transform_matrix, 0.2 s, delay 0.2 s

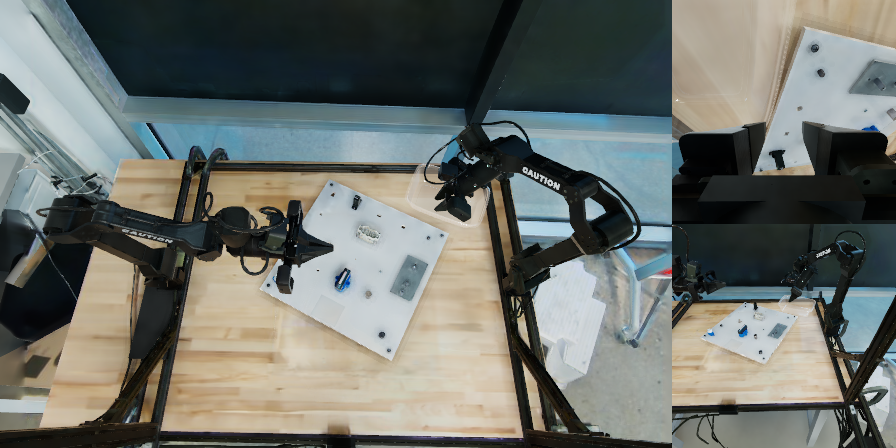R 207 -194 114, 51 11 -85, 17 96 23, 35. Camera 472 307 1023, 1 -43 -90, -100 -2 0
matrix: -0.840 0.175 0.513 0.207 0.266 0.958 0.110 -0.194 -0.472 0.229 -0.851 0.114; gripper: 0.035

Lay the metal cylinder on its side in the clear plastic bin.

matrix: -0.760 0.035 0.649 0.280 0.114 0.990 0.081 -0.095 -0.639 0.135 -0.757 0.117; gripper: 0.036
